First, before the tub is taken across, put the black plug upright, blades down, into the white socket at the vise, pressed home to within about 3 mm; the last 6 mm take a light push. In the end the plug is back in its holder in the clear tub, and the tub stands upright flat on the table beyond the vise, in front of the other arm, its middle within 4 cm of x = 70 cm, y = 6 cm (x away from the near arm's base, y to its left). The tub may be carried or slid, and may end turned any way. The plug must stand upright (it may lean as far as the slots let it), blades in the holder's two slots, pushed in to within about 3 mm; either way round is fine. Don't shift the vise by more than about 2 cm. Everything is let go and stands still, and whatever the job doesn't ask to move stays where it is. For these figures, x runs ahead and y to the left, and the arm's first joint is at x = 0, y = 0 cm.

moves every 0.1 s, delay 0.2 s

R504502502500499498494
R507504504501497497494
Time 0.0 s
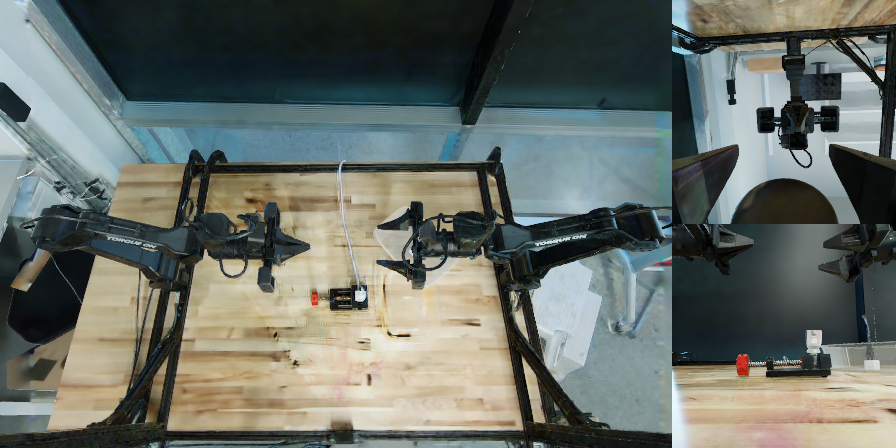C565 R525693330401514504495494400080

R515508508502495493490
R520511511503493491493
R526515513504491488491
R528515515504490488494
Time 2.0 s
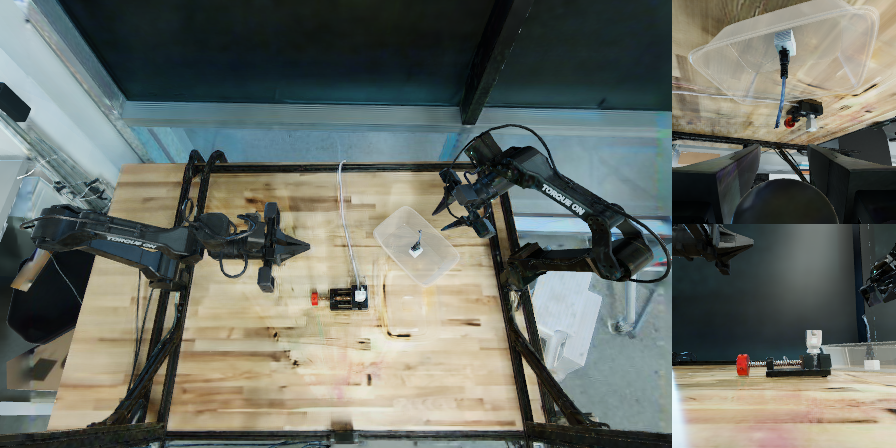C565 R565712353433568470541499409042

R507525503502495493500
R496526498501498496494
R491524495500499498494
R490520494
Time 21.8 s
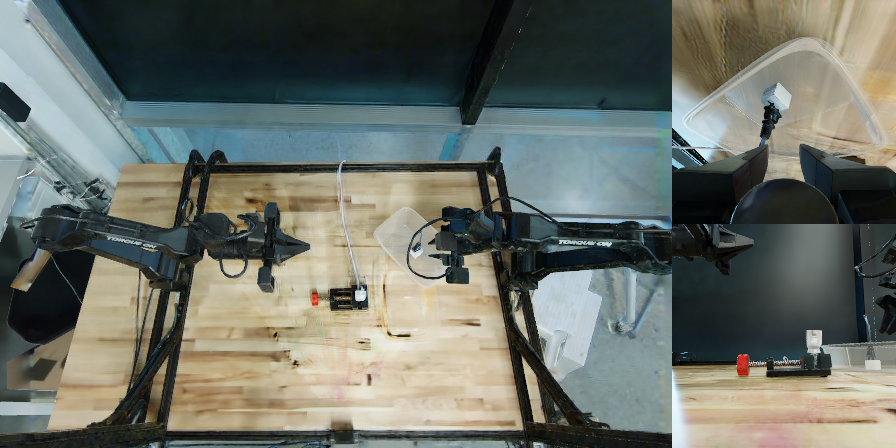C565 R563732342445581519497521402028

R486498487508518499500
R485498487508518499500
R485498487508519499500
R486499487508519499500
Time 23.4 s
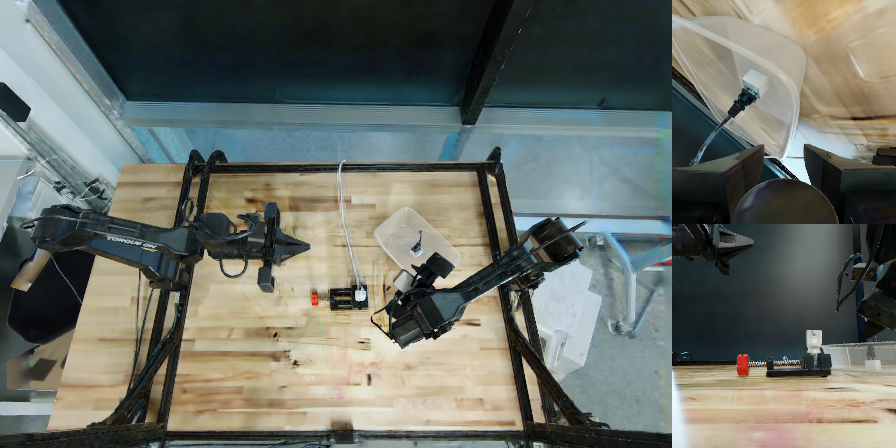C565 R548734328483566573438551440035

R498502499501503500500
hold
hold
hold
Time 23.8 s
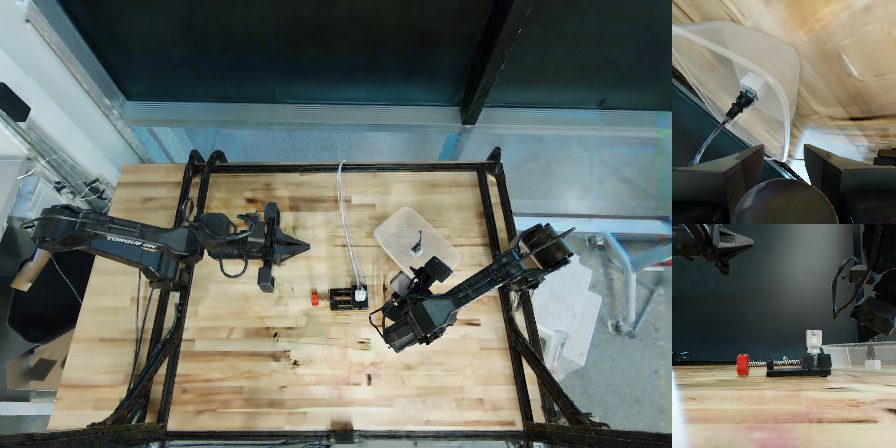C565 R547735328486564575435552444035

R500502502
R500503504
R499507507
R499509510
R499509512
R499507510
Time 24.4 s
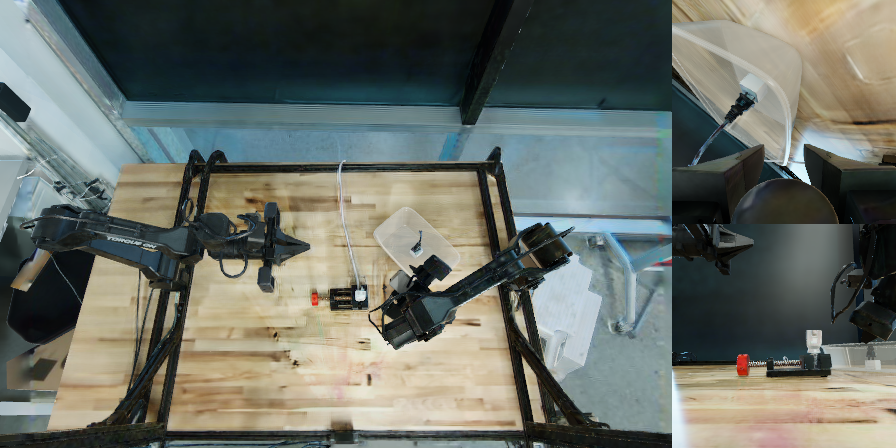C565 R547737330487564575435552444035

R499506508
R499505506
R499504505
R500503505
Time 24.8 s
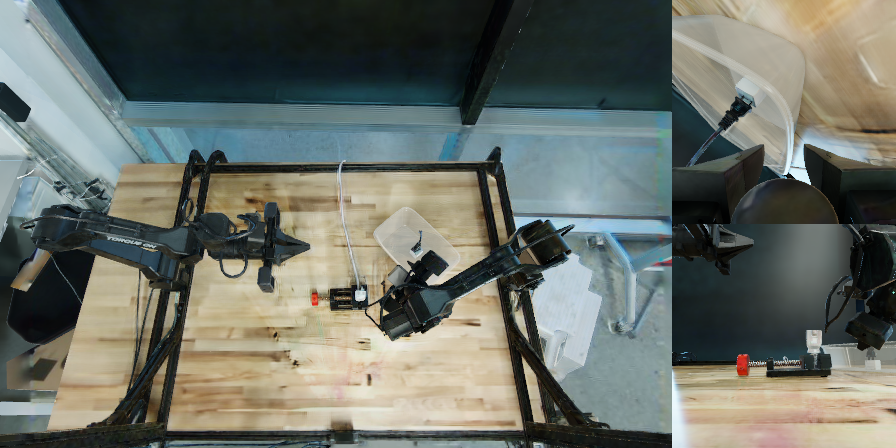C565 R546740333487565575435552444035

R500504504
R499503503
R500502503
R500502503
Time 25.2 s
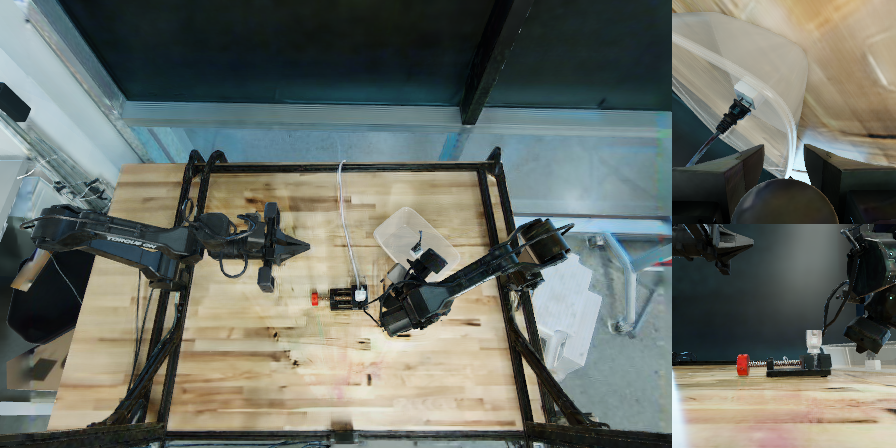C565 R546741335487565575435552444035

R500502502500500500465
R500500500500500500465
R501500500500500499477
R500500500500500500495
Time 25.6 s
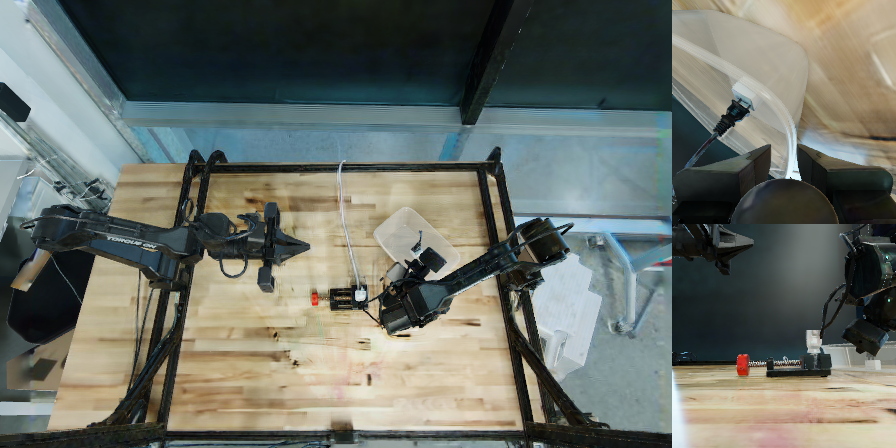C565 R546742336487565575435552444014

R500500500500500500495
R500500500500500500495
hold
hold
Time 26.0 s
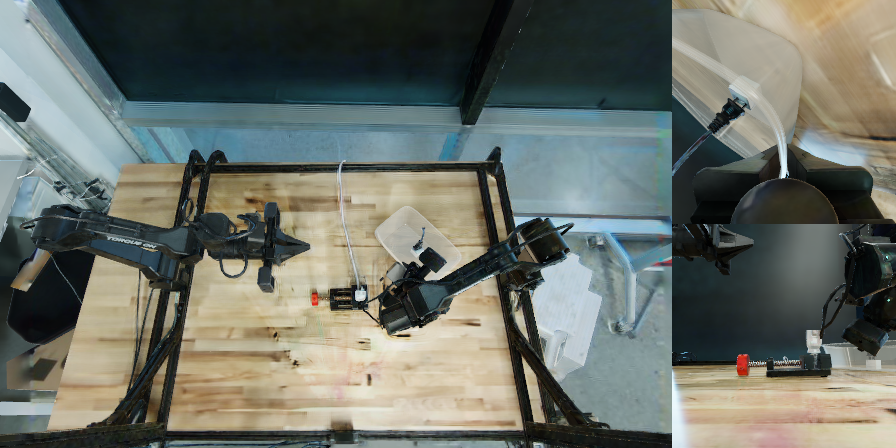C565 R546742336487565575435552444006

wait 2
R500497500
R499494500
R495487495500497500495
R492482491500494500495
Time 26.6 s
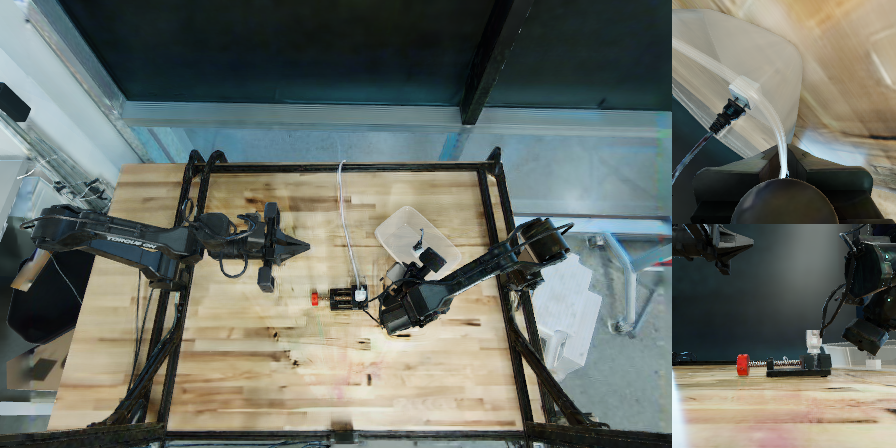C565 R546742336487565575435552444006

R486475484500490500495
R481471480500486500495
R476469475500483500495
R474469472500482500495
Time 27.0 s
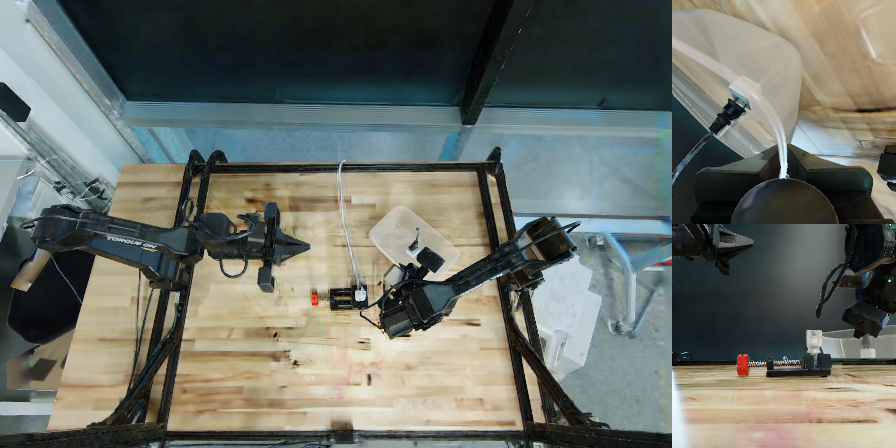C565 R542734331480565573442552438006

R475474472500483501495
R477479474500484501495
R481484479500487500495
R479485478500488500495
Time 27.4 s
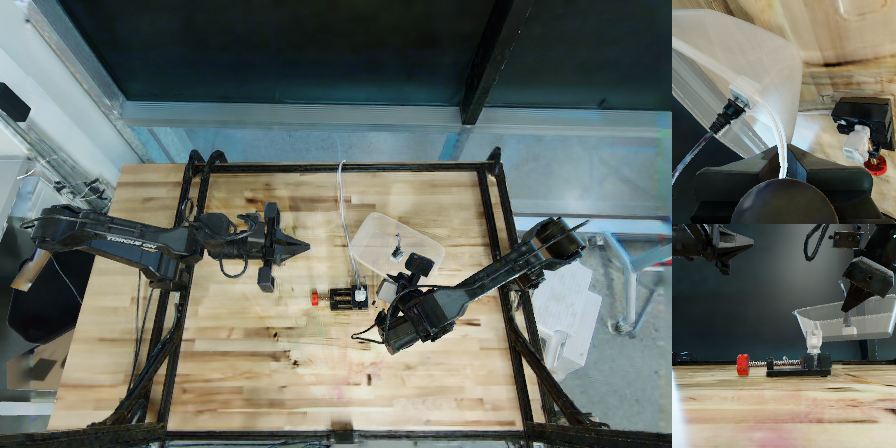C565 R533723320463565566459552426006

R478487475500487500495
R479488476500488500495
R479491475500487500495
R477493473500487500495
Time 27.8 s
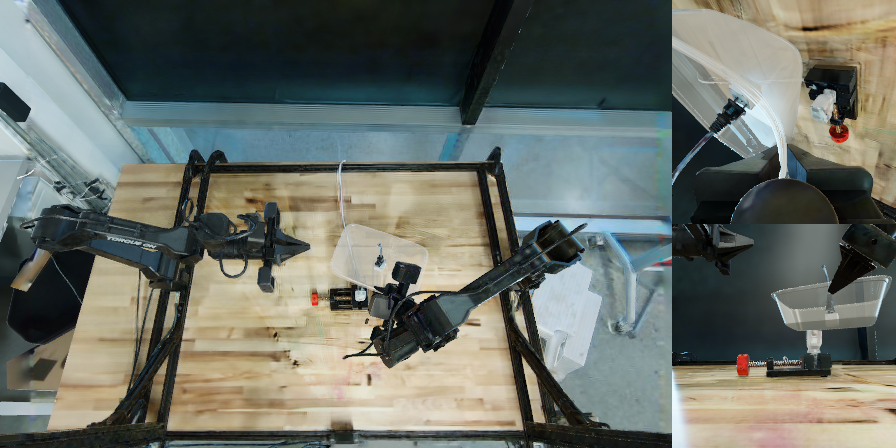C565 R524718311452565559473553419006

R477493474500487500495
R476495474499487500495
R475498472499487500495
R475499472500487500495
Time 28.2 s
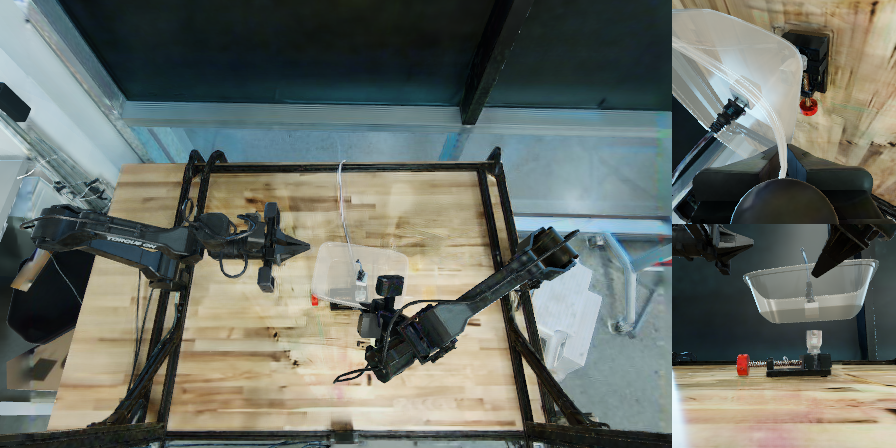C565 R516716301443566549488552416006

R475501473500487500495
R474503473500487500495
R475503476500487500495
R474504477500487501495
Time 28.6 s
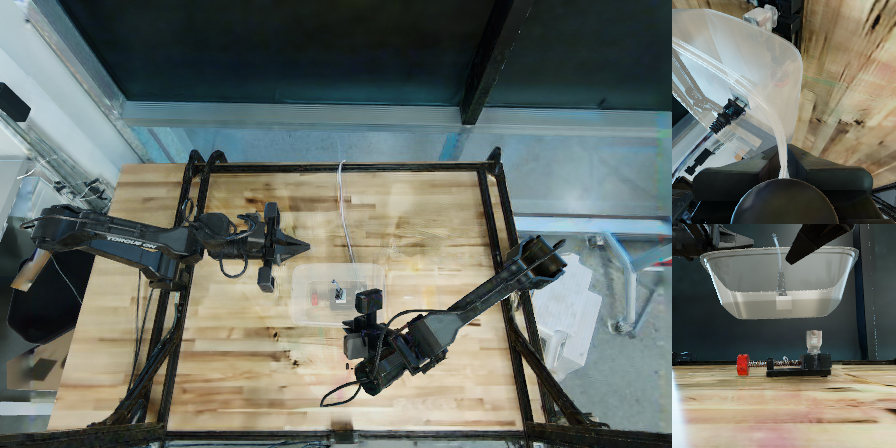C565 R506716290436567538503552414006

R472507478500486500495
R474508480500488500495
R473511484499488500495
R469513488499488501495
